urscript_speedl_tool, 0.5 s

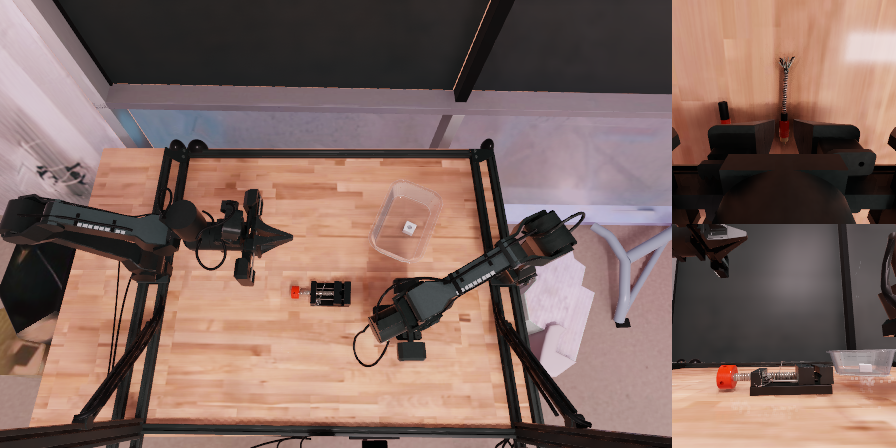R 196 1012 177, 1 100 1, 1 1 -100, 20. Camera 1025, 3 92 40, 100 -3 0

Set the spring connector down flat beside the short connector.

speedl(in_tool([-0.001, 0.001, -0.083, 0.00, 0.00, 0.00]), a=5)
rq_move(101)
